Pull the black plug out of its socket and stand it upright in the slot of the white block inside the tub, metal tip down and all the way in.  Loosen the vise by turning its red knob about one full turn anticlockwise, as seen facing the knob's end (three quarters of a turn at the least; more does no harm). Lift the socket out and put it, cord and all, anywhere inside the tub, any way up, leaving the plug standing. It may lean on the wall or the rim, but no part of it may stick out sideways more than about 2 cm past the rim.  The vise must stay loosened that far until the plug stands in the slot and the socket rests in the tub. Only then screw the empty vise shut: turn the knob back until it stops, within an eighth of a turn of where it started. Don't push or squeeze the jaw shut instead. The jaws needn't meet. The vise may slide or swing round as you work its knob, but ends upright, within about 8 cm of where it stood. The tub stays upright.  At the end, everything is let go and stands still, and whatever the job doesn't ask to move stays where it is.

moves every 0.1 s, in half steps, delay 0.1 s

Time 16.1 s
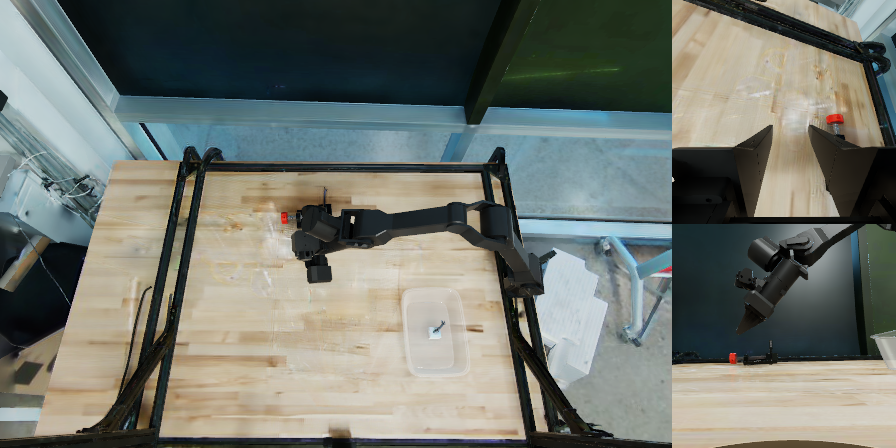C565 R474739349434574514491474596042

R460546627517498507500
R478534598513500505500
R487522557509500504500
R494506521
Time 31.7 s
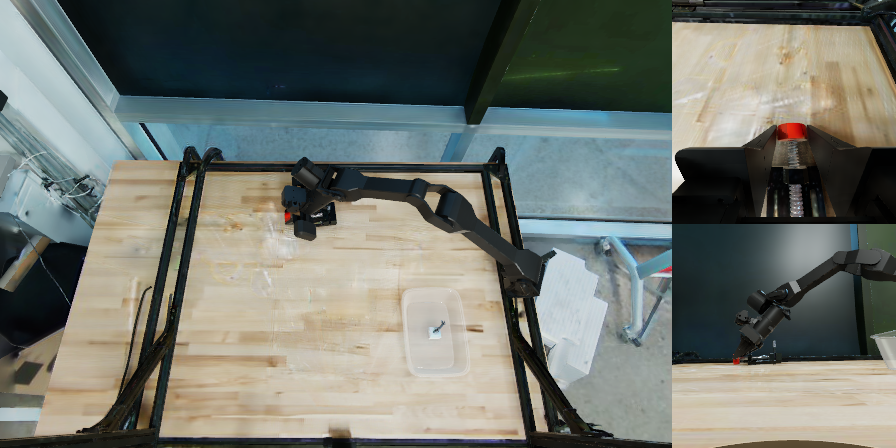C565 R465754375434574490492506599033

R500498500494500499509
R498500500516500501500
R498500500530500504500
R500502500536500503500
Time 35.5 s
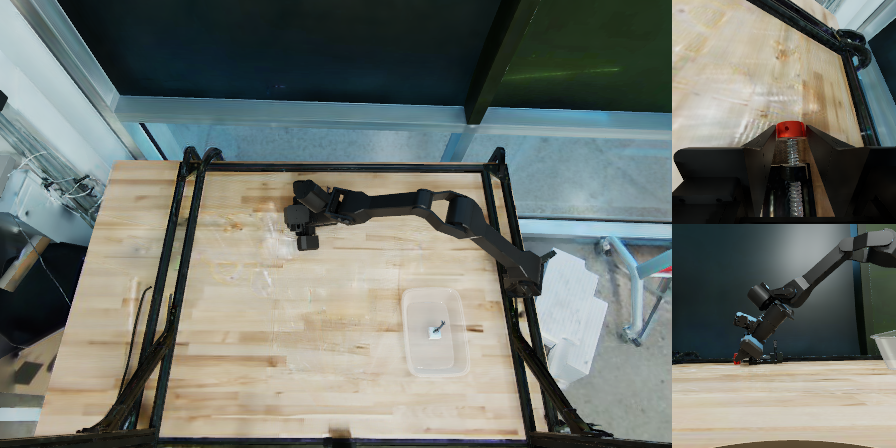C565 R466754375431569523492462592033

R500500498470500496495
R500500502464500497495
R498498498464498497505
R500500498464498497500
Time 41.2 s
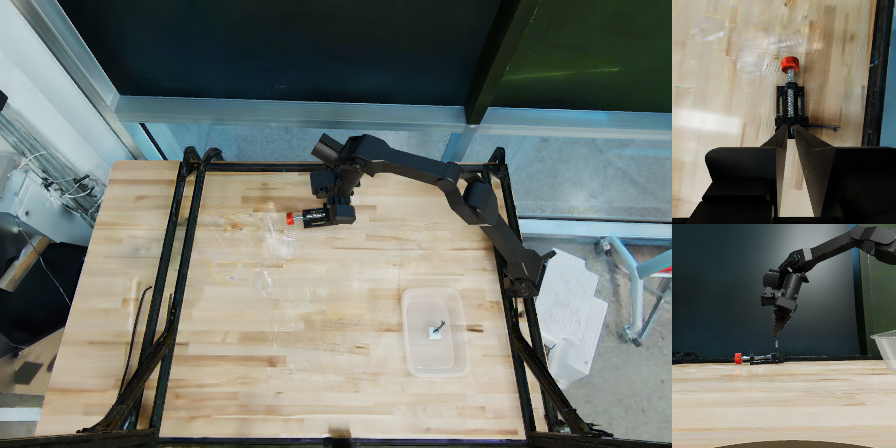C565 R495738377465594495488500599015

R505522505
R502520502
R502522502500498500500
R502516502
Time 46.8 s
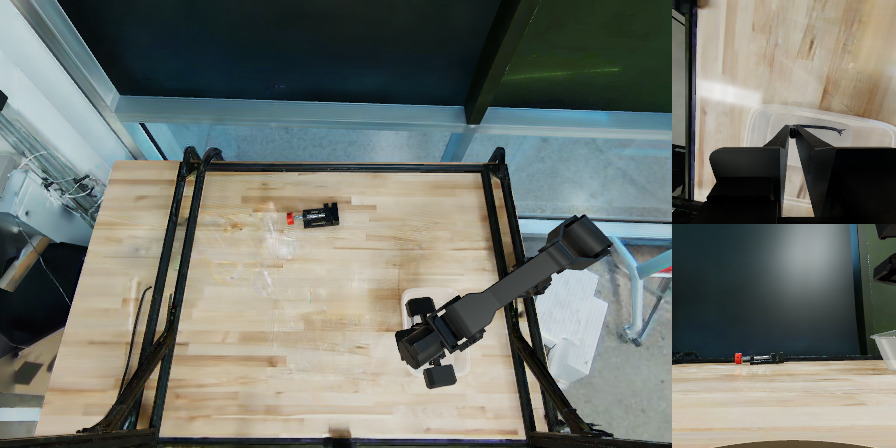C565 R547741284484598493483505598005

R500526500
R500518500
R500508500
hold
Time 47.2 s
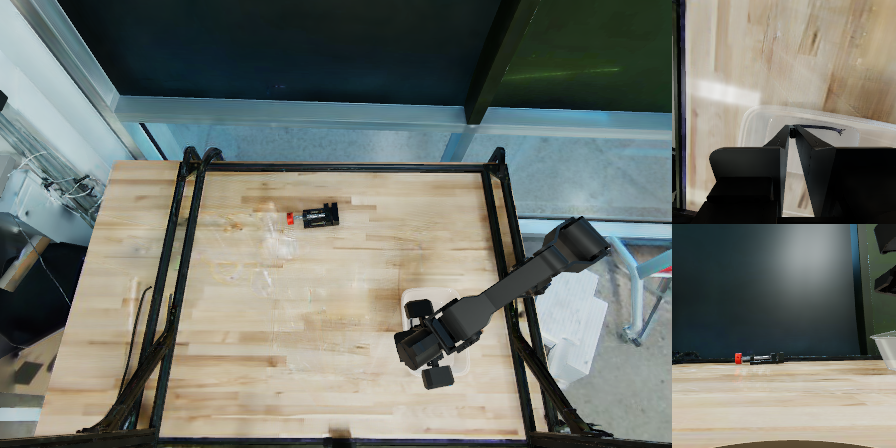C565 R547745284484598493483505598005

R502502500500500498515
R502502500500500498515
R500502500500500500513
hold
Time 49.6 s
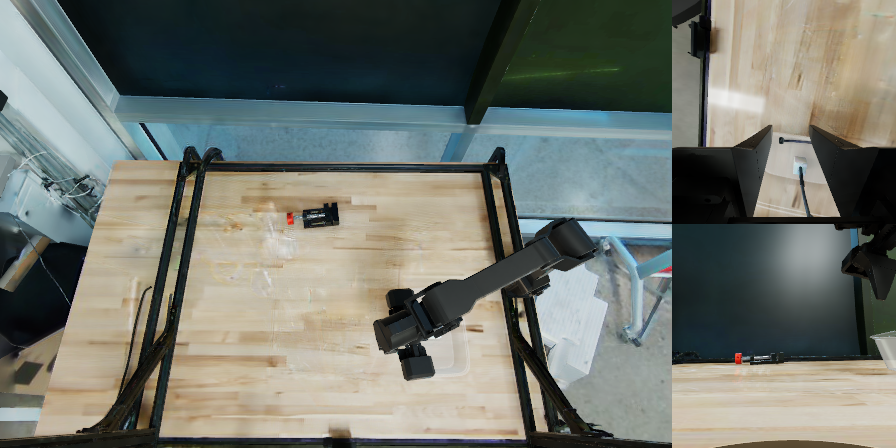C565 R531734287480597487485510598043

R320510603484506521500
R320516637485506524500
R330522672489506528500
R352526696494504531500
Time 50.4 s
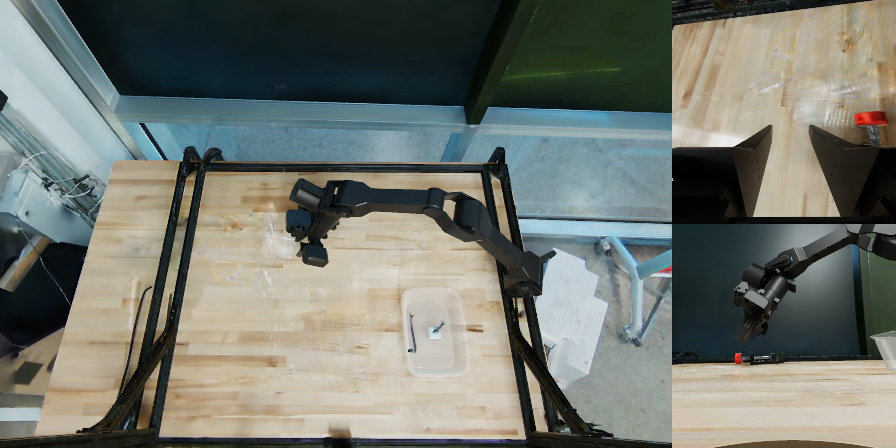C565 R475744348448582478488518598043

R482520629507502518500
R494514576504502511500
R497504528
R499502504
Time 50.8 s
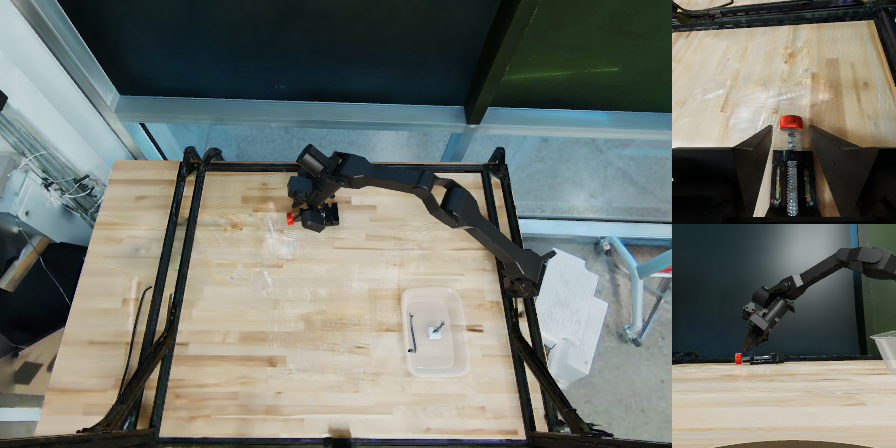C565 R471748375437576483489512599043

hold
hold
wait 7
R498506500
R496514499500502502500
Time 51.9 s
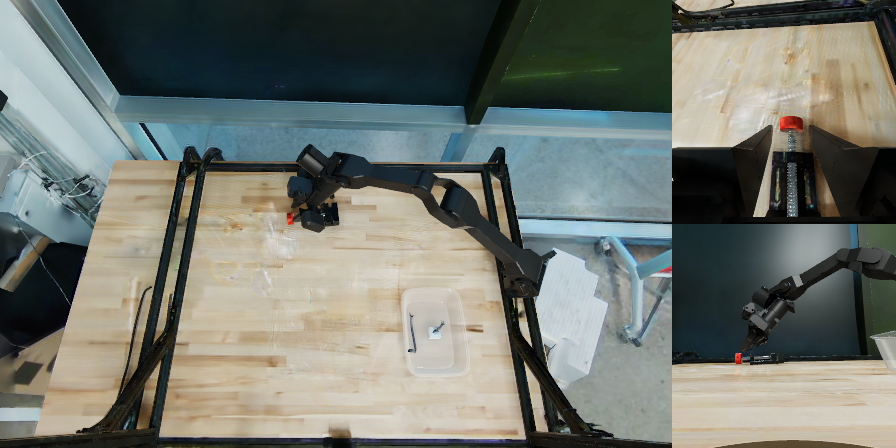C565 R470748375437575483488512599043

R496516501
R494516501498504502500
R492514499
R492514499
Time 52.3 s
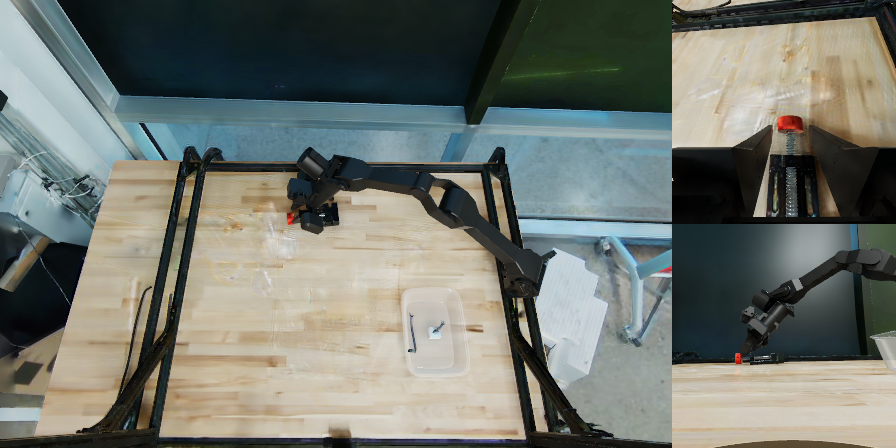C565 R470751375436575483489513599043

R492512499
R492508501
R494506501
R496504499
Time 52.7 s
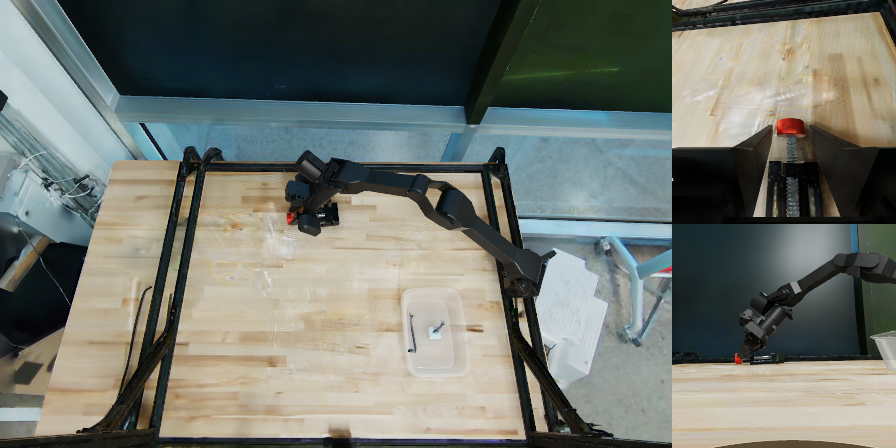C565 R468754375435575483490513599043

hold
R498500502502500500485
R500500502502500500485
R500500500516500501494
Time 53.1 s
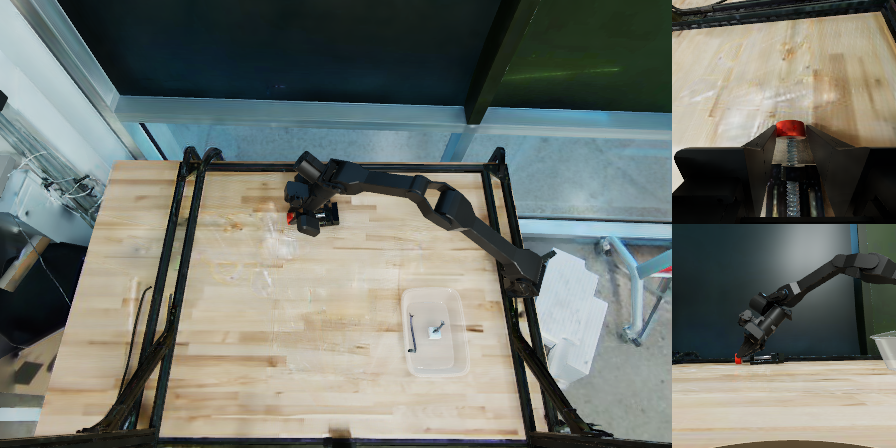C565 R468754375435575484490513599033

R500502500530502504495
R500502502538502503495
R500500502538502503505
R502502502538502503500
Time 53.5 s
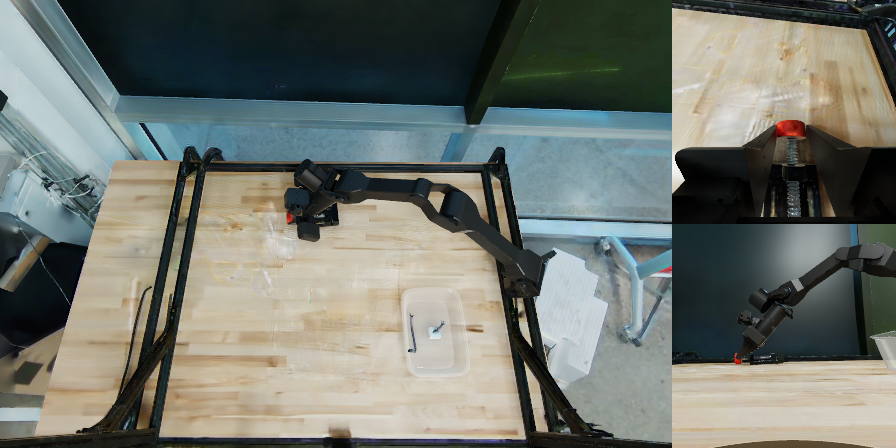C565 R467754375434575499490493599033

R502502502538500503500
R502500502538500503500
R502502502538502503500
R502502500522502502514
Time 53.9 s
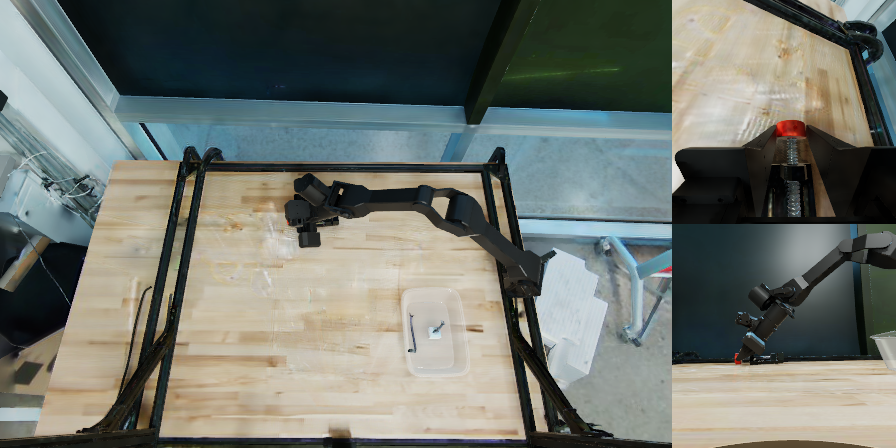C565 R467754375432571518490467594033

R502502500506500501509
R502502500482498499500
R502500502468500496500
R500498500462500497500
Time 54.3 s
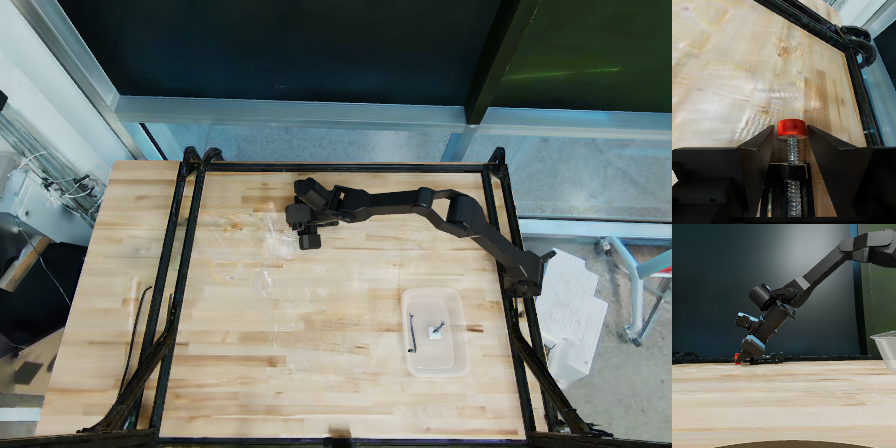C565 R468754375432571518490467594040

R500500500462500495500
R500500500462500497500
R500498500464500497500
R500500500464498497500
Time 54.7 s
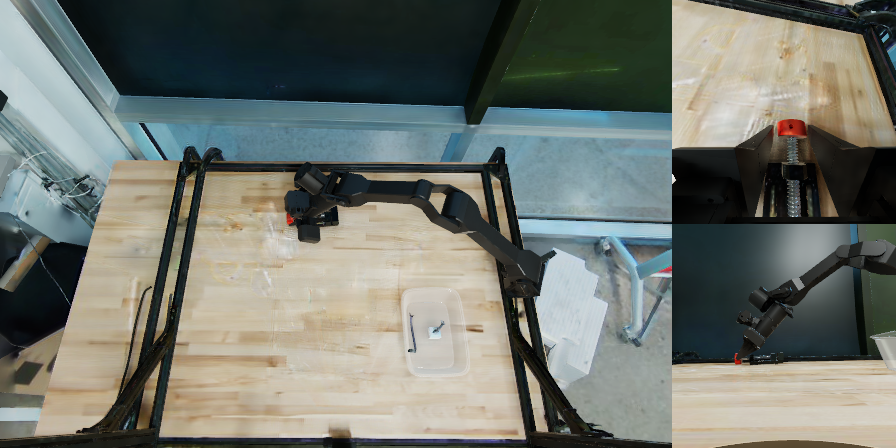C565 R468754375434575499490493599040

R502500500462498495500
R502500498478500498487
R500500500494500499487
R498502500516500501494
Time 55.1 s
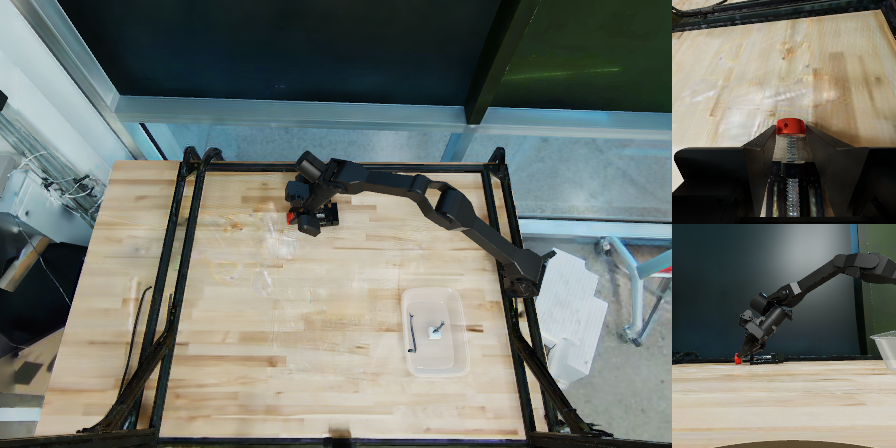C565 R468754375435574484491514599033

R500500502532502502495
R500502500538502503495
R500502500538500503505
R502502502538500505500
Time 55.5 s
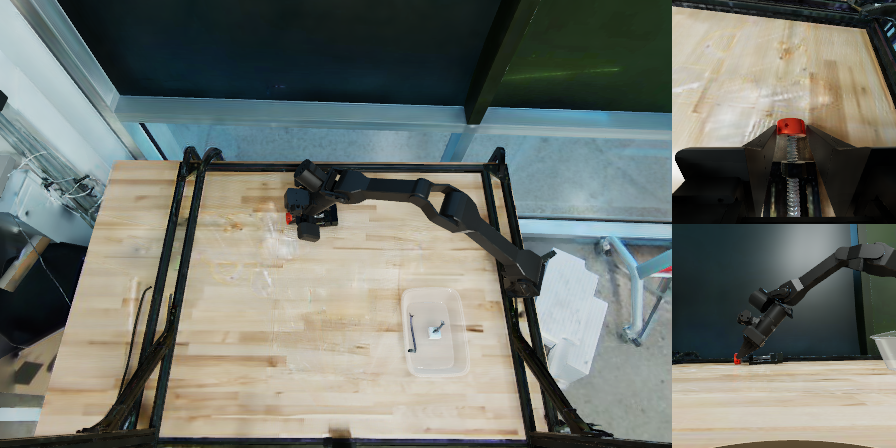C565 R467754375434575499491493599033

R502502502538502505500
R502502502538502503500
R500500502536502503500
R500502500520500502514
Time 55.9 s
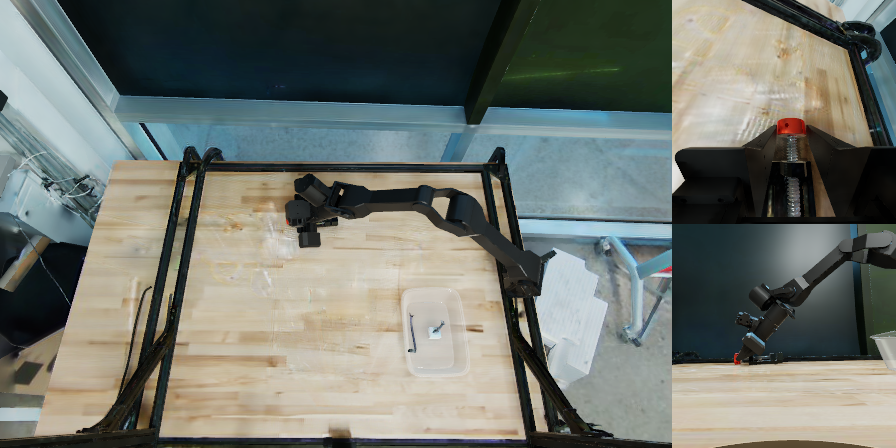C565 R467754375432571518491467594033

R502502500506500499509
R502502500484498497500
R502500500470500496500
R500498500462500497500
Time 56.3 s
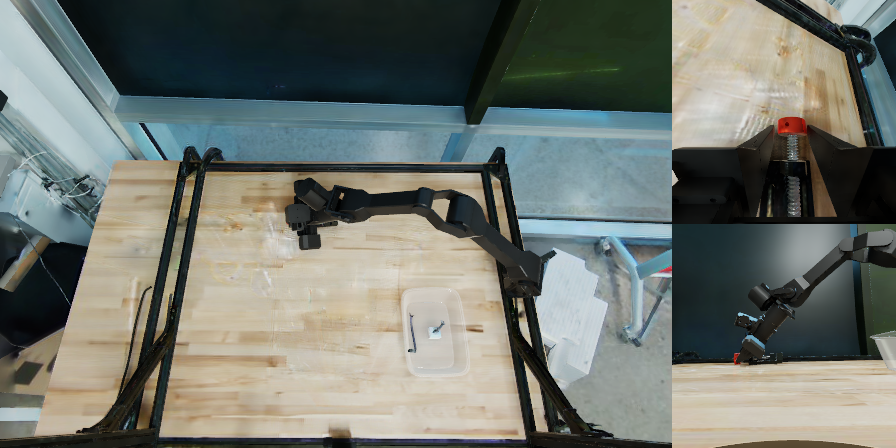C565 R468754375432571521490463593039

R502500500462500497500
R500500500462498497500
R500500498462498497500
R500500498462500495500
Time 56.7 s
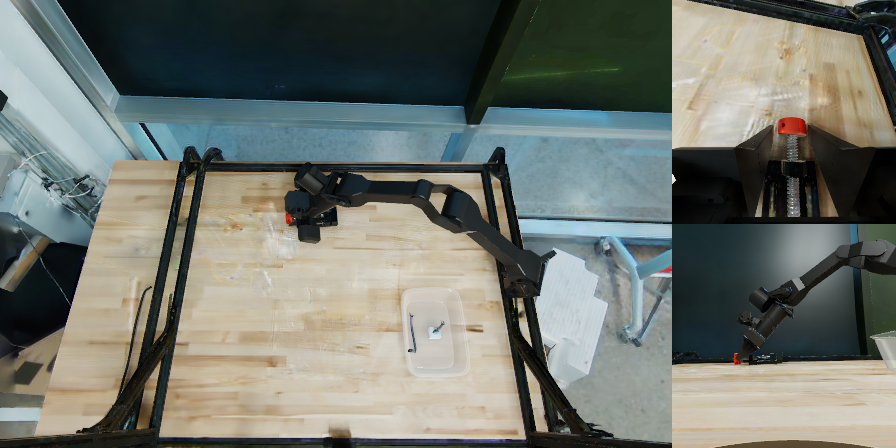C565 R467754375434575501490490599040

R500500500462500495500
R500500500478500498487
R500500500494500501487
R500502500518500501494
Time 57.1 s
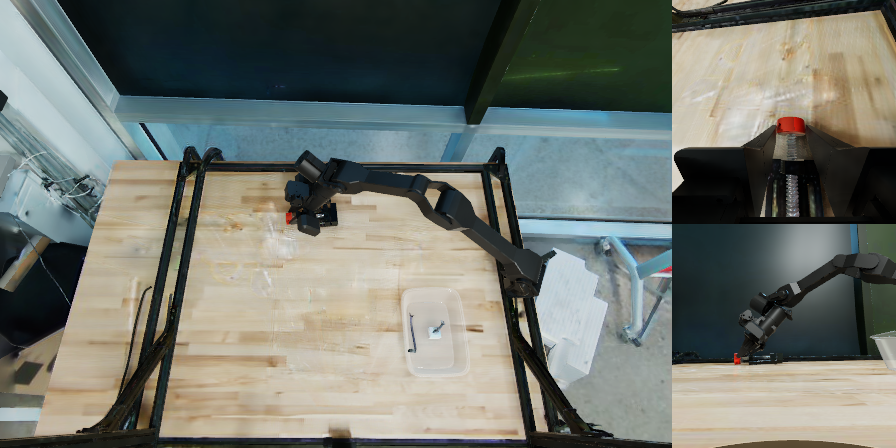C565 R468754375435574483490514599034

R500502500532500502495
R500502500538500503495
R500502502536500503505
R502502500536500503500
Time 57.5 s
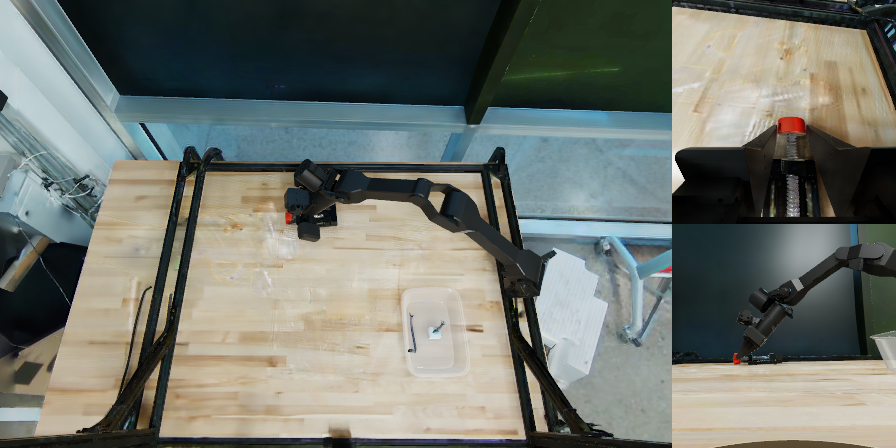C565 R467754375434575499490493599033

R502504502538502503500
R502502502538502505500
R502502500538502503500
R502502500522500502514
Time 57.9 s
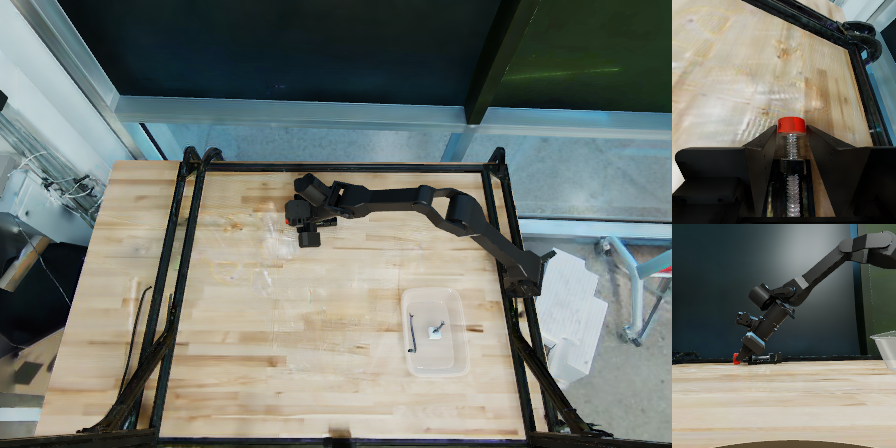C565 R467754375432571518491467594033

R500500502506500501509
R502502500482500497500
R502500502470500496500
R500498498462498497500
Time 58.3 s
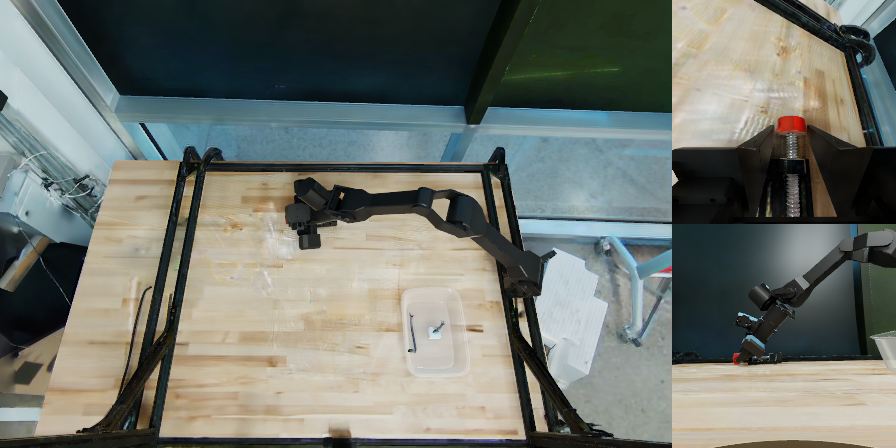C565 R468754375432571518490467594039

R500500500462500497500
R500502498462500495500
R500498498462498497500
R500498500464498497500
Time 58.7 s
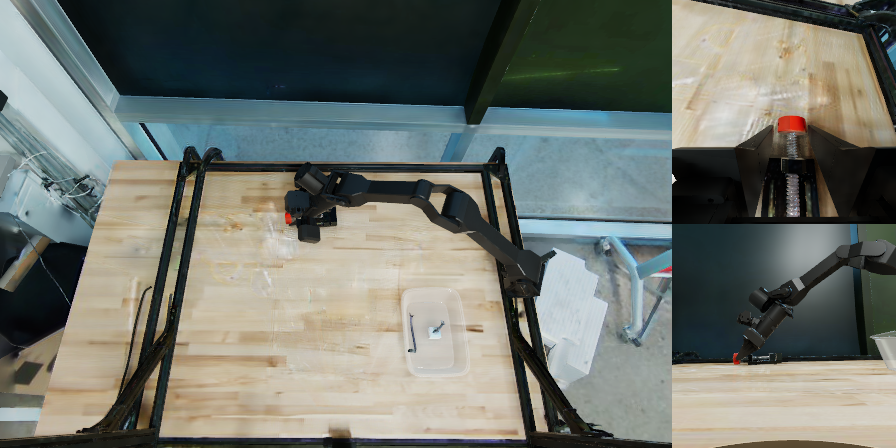C565 R468754375434575499490493599040

R500500500464500497500
R500502498478500498487
R500500498494500499487
R500500500516500501494
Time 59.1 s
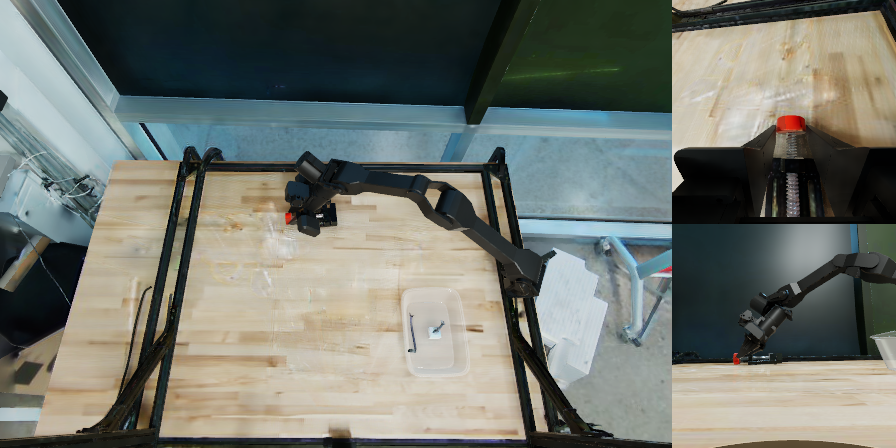C565 R468754375435574484491514599033

R500500502530500502495
R498500502538500503495
R500502502538502503505
R502502502538502503500
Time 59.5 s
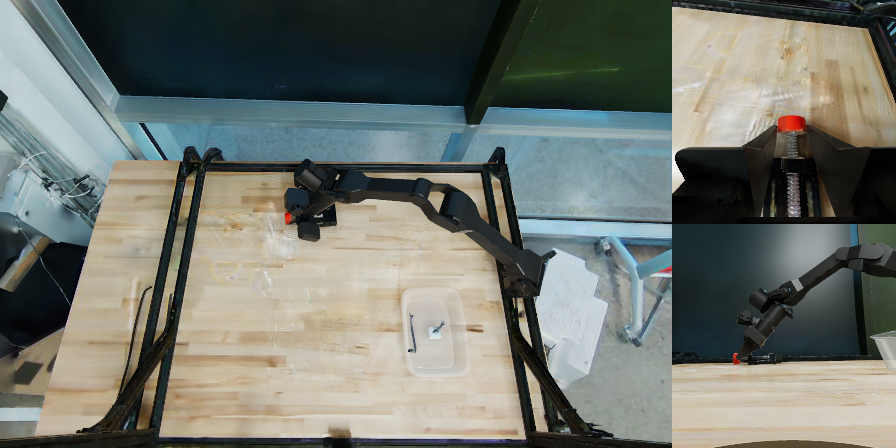C565 R468754375434575498490493599033

R502502500538500503500
R502500502538500505500
R502502502538502505500
R500502502522502502514
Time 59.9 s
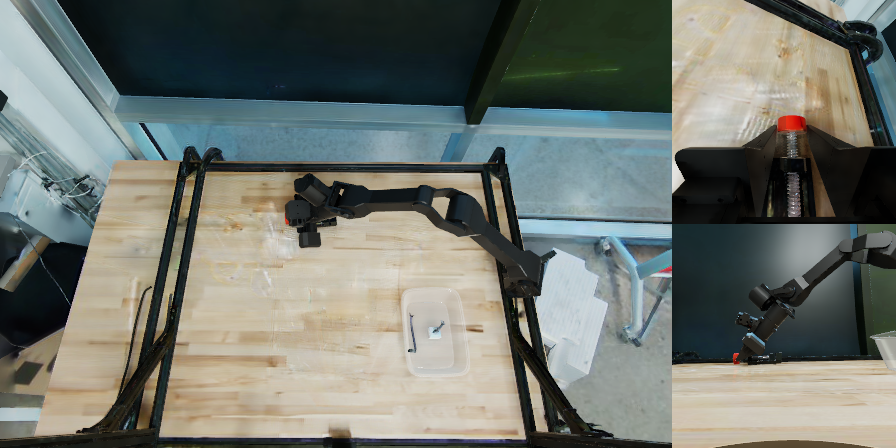C565 R468754375432572515490470595033

R500500502506500499509
hold
hold
hold
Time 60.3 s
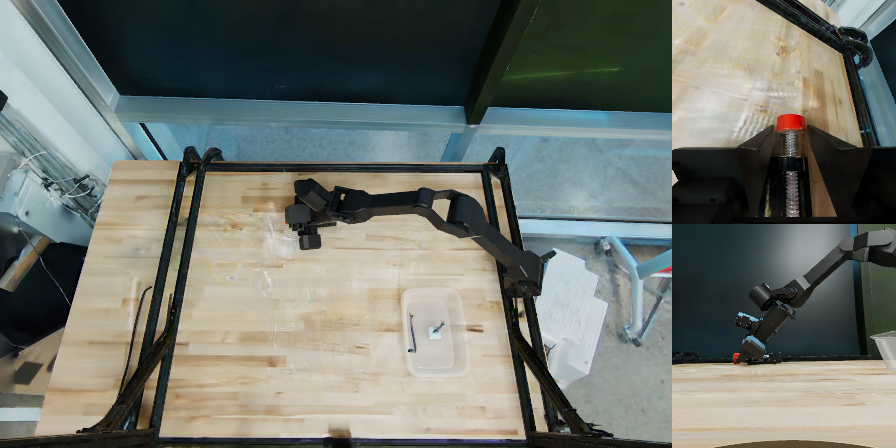C565 R468754375432570522491461592040

hold
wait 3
R494500497486500499500
R490498498474500497500
R492498501476500498500
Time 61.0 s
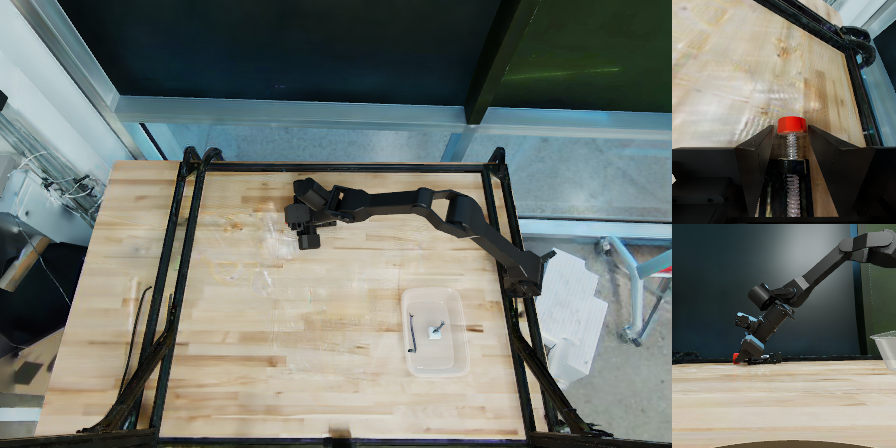C565 R467754375432571519490466594040

R496500499474500497500
R500502498468500498500
R500500498462498497500
R500500500462498497500
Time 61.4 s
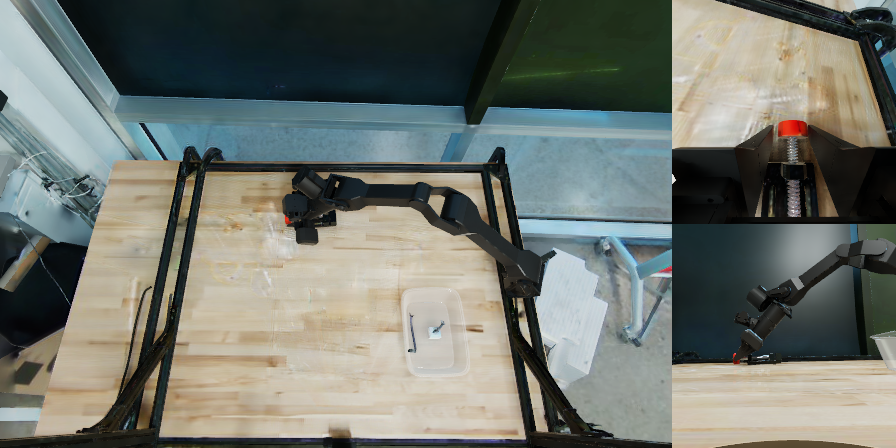C565 R466754375433575504490487599040

R500500498462500497500
R500500498462500497500
R500502498478500496487
R502500500494500499487
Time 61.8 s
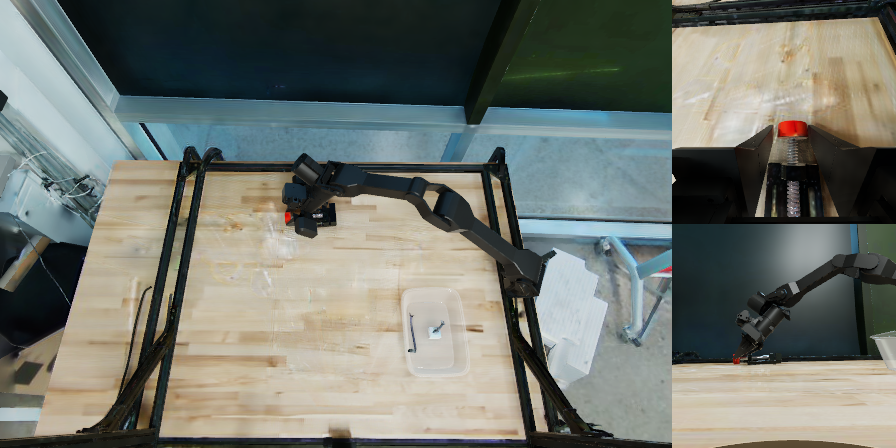C565 R466754375435574485491512599037

R500500500516500501494
R500502500530500504495
R500500500538500503495
R500502502538502503495
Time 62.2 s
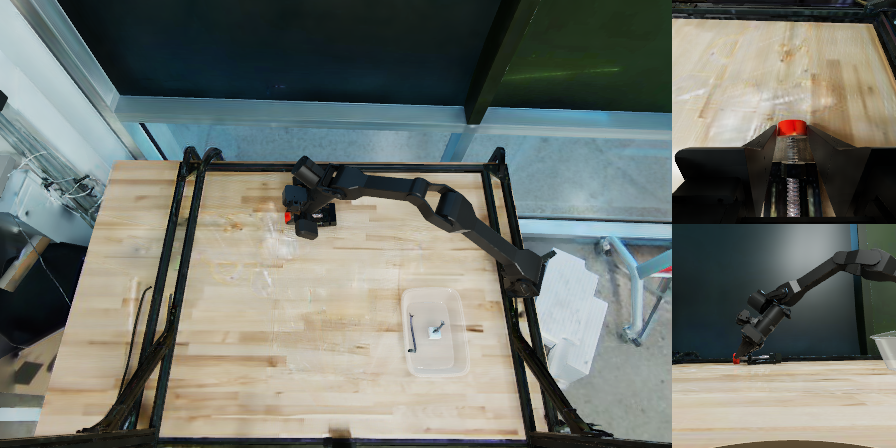C565 R466754375435575491490503599033

R500502502538502503505
R500502500538500503500
R500500500538500503500
R502502500538500503500
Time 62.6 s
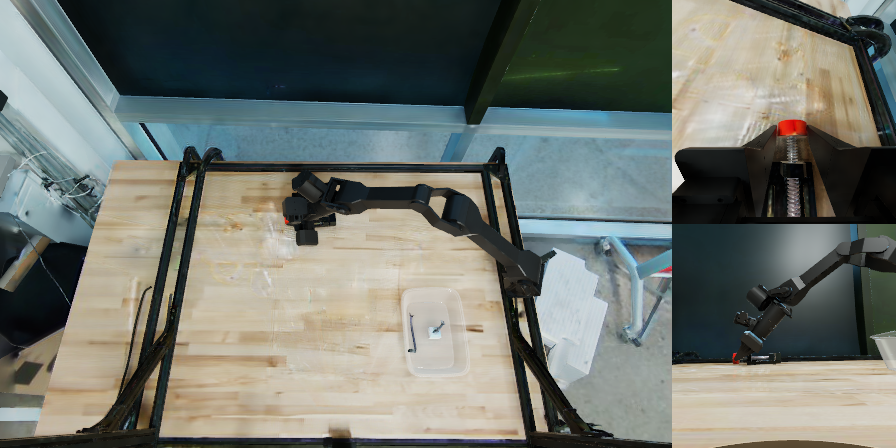C565 R466754375433573513491473596033

R502502500520500502514
R502504500504500501509
R502502500482500499500
R500500500470500496500
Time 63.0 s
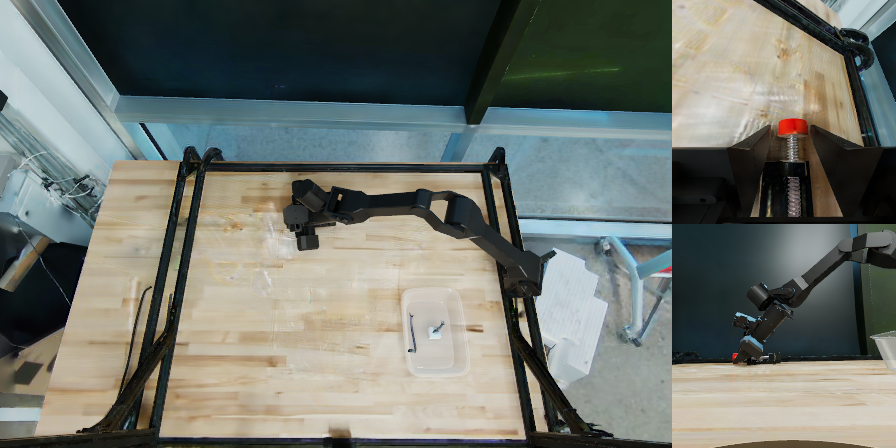C565 R466754375432570522490461592046

R500498500462500497500
R500500498462500497500
R500500500462498497500
R500500498462498497500
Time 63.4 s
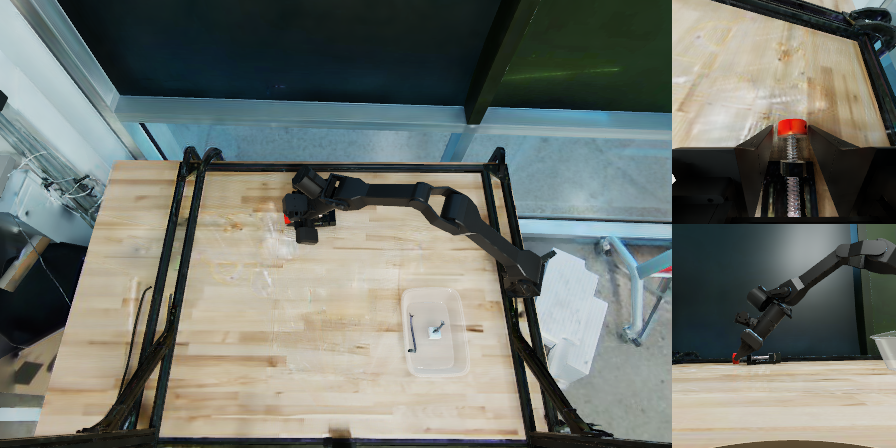C565 R466754375433575504490487599041

R502502498462500495500
R500500498464500495500
R500500500478500498487
R500500498494500501487
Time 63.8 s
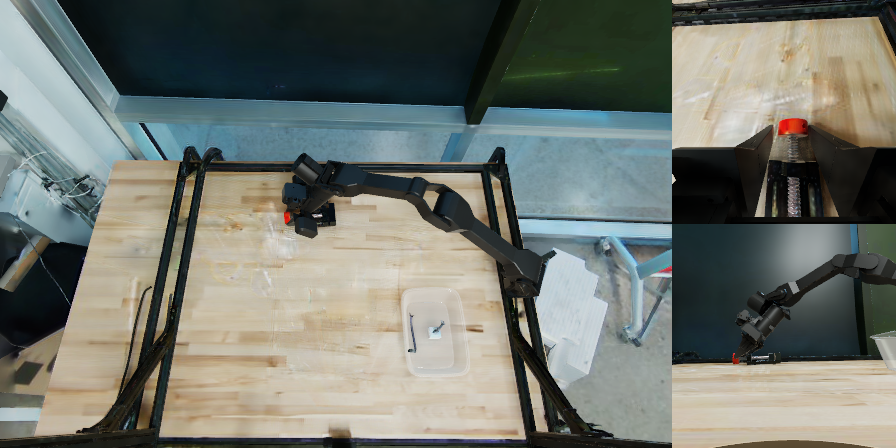C565 R466754375435575485490511599037

R500500500516500503494
R500502500530500502495
R500502500538500503495
R500504500538500503505
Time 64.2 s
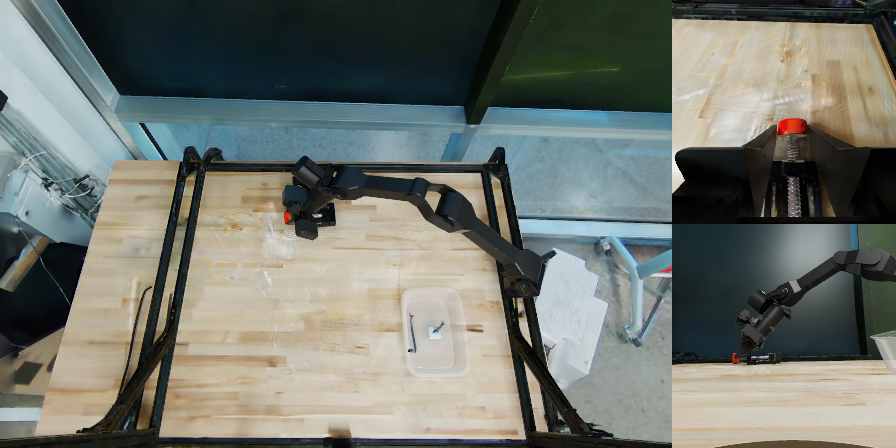C565 R466754375434575494490500600033

R500502502538502503500
R502502502536502503500
R502502502538500503500
R502502500538500503500
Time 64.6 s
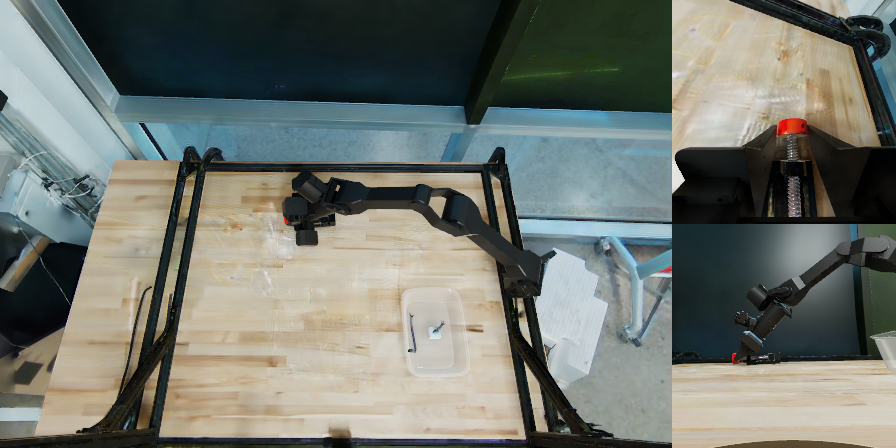C565 R466754375432573514491473596033

R502502500522500502514
R502502502506502501509
R502500500482500499500
R500500498468498496500
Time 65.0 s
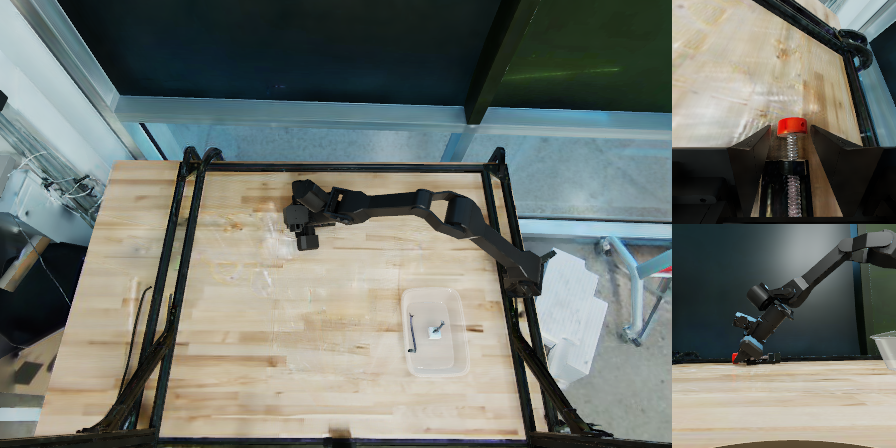C565 R466754375432570522491462592042

R500498500462498497500
R500500500462500497500
R500502498462500497500
R500500500462500495500
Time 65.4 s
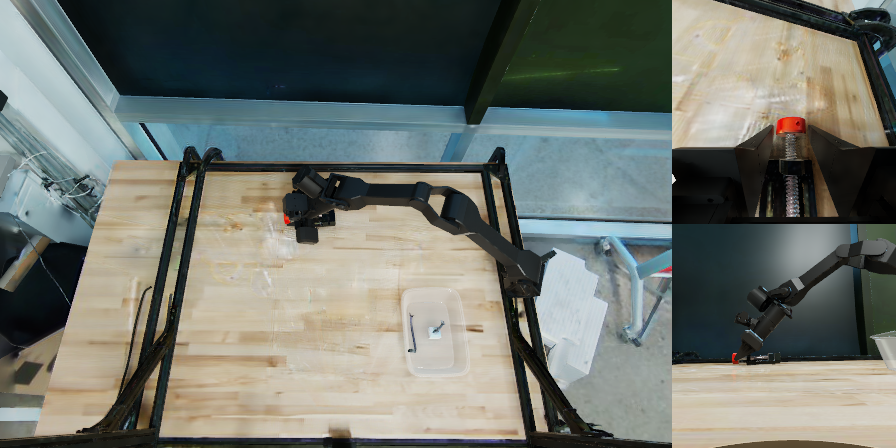C565 R466754375433574504490486599041

R500498498462498495500
R500500498462498497500
R500500498478500500487
R500500500494500499487
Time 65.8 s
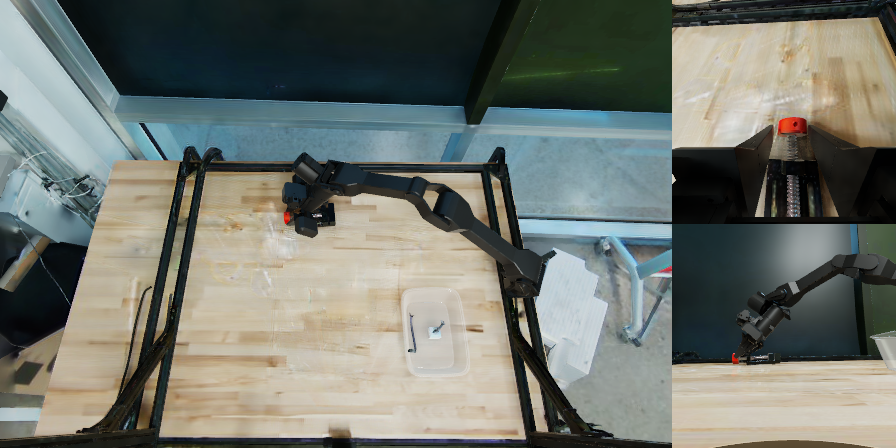C565 R466754375435575485490512599037

R498500498516500501494
R498500500532500504495
R500502502538500503495
R500502500538500503505
